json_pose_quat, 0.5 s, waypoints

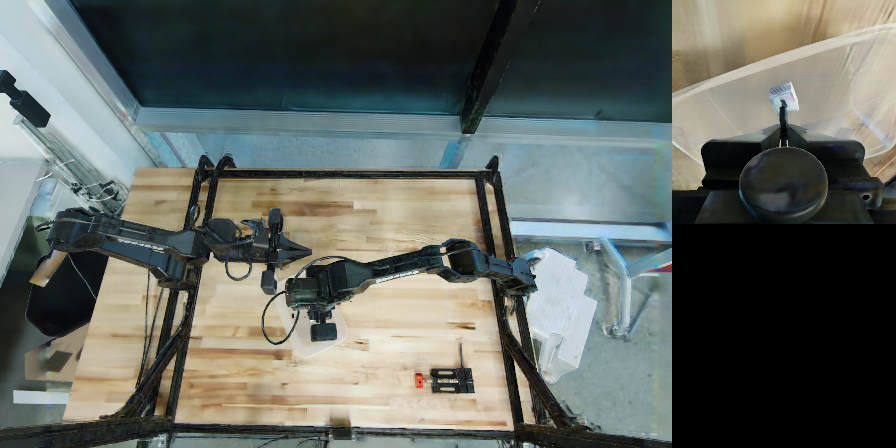R 537 88 69, 33 7 -94, -14 99 2, 7. Camera 455 294 1046, 3 -42 -91, -100 -3 -2
{"arm": {"position": [0.537, 0.088, 0.069], "rotation": [0.169, -0.068, 0.983, 0.023], "gripper": 0.007}}

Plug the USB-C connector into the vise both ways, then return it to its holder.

{"arm": {"position": [0.538, 0.088, 0.062], "rotation": [0.168, -0.069, 0.983, 0.023], "gripper": 0.000}}
